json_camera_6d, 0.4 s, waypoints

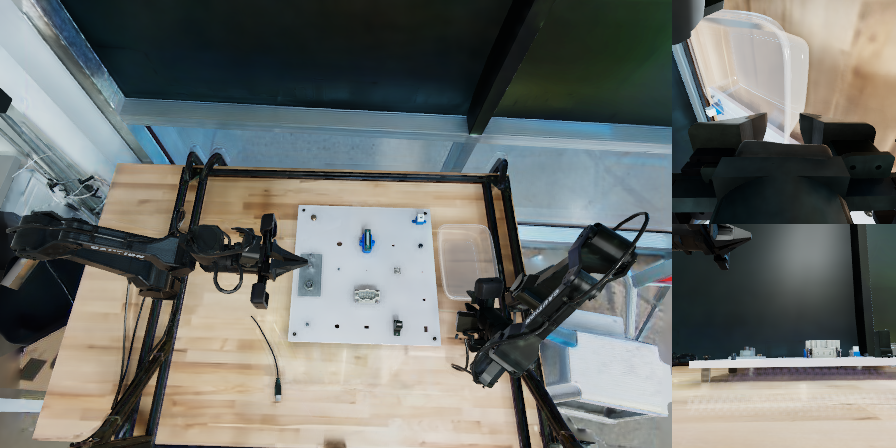R 336 190 964, -17 -32 93, -2 95 32, 32. Camera 1018, 1 -42 -91
{"arm": {"position": [0.336, 0.190, 0.964], "rotation": [0.985, -0.040, 0.166, -0.016, 0.946, 0.323], "gripper": 0.032}}

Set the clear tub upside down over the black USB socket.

{"arm": {"position": [0.335, 0.190, 0.968], "rotation": [0.985, -0.043, 0.166, -0.013, 0.946, 0.324], "gripper": 0.026}}
